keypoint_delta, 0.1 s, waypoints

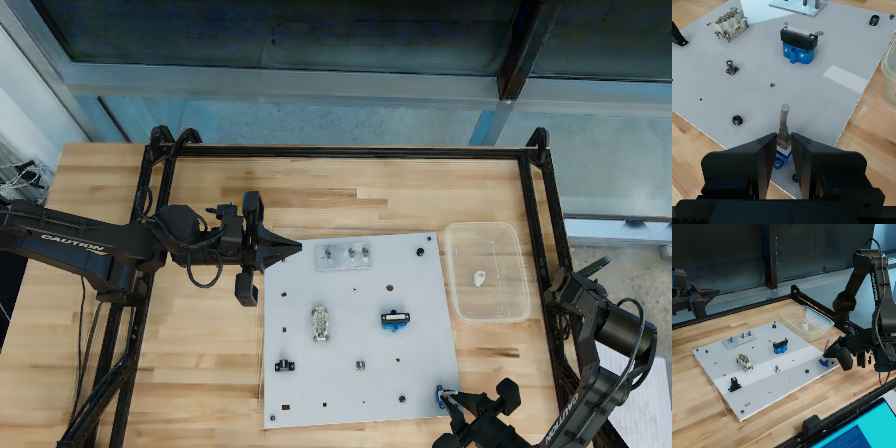R 206 952 98, -53 57 63, 79 7 60, 13. Camera 1028, 0 90 43, 100 0 0

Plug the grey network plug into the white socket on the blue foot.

R503498499488501489515503509
